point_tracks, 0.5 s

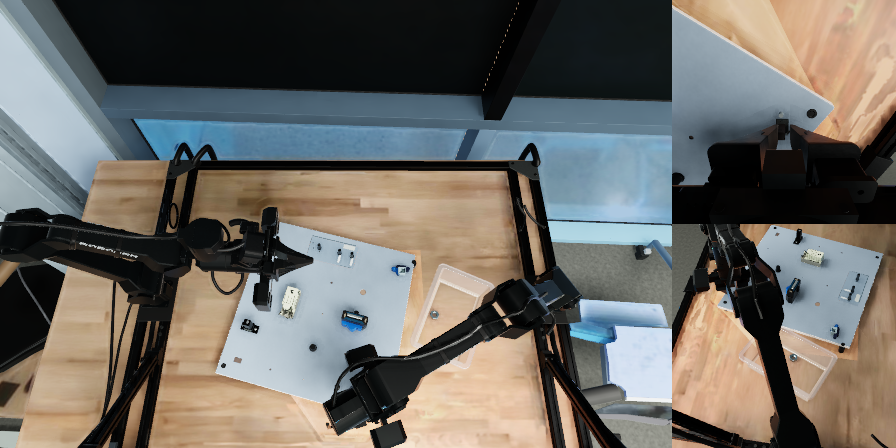R 72 360 931, -5 44 90, 31 86 -41, 11. Camera 1046, -1 -43 -90
0: (378.9, 392.4, 0.823)
1: (368.4, 391.1, 0.937)
2: (373.5, 406.4, 0.924)

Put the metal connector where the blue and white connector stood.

0: (378.9, 392.4, 0.824)
1: (367.1, 387.5, 0.940)
2: (374.7, 410.2, 0.922)
